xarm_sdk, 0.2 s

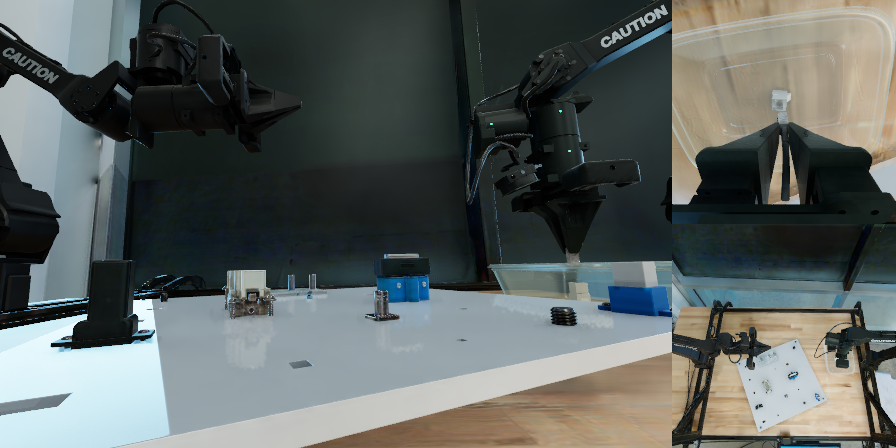R 174 -40 86, -2 1 -100, 11 99 0, 8. Camera 485 385 64, 1 -99 14, -100 -2 -2
arm.set_servo_cartesian([174.3, -40.2, 85.8, 179.7, -1.1, 173.9])
arm.set_gripper_position(85)

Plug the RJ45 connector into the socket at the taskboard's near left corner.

arm.set_servo_cartesian([190.0, -17.0, 106.8, 179.7, -1.1, 177.3])
arm.set_gripper_position(0)
